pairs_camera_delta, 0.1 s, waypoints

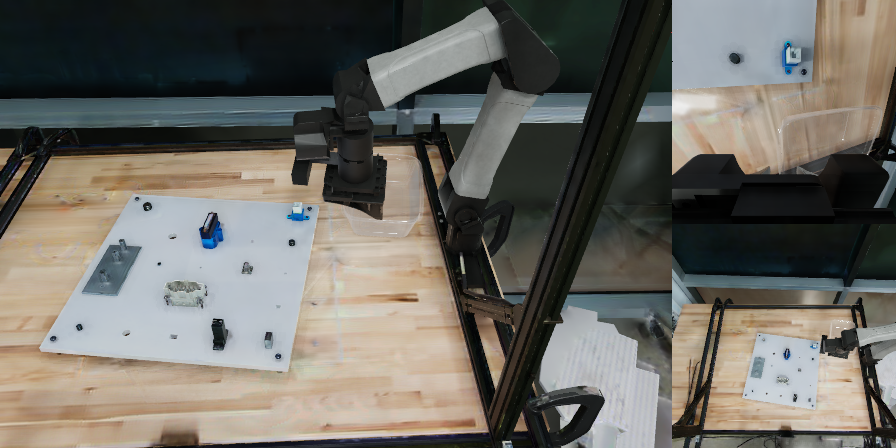R 79 -33 998, 4 58 81, 13 -81 57, 40. Camera 727, 0 -75 -66

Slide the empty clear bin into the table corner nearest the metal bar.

position x=+1 y=-1 z=+0 rotation rx=-1.0 ry=+0.3 rz=-0.5 grip=-1
